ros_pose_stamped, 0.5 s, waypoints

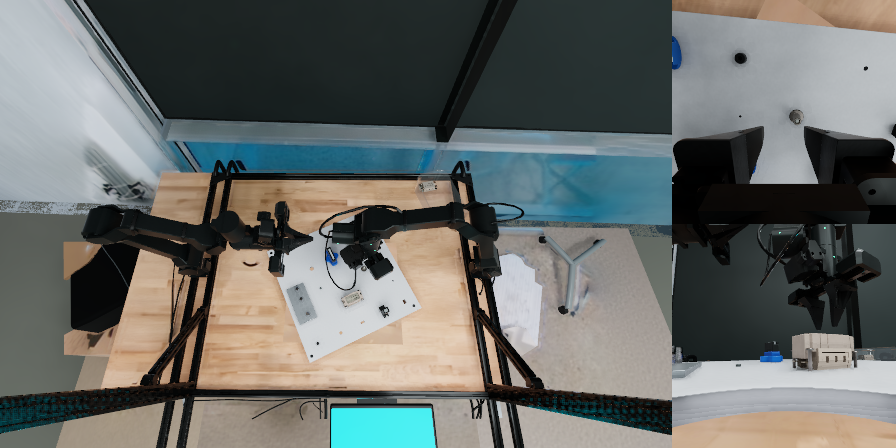R 378 -17 106, 0 -1 -100, -51 86 0, 36. Camera 466 308 1040, 1 -42 -91, -100 -2 0
pose: {position: {x: 0.3785, y: -0.0167, z: 0.1056}, orientation: {x: 0.265, y: -0.964, z: 0.003, w: 0.003}}
gripper: {position: 0.0365}

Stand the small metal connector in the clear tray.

pose: {position: {x: 0.3787, y: 0.0027, z: 0.0453}, orientation: {x: 0.260, y: -0.966, z: 0.004, w: -0.001}}
gripper: {position: 0.0352}
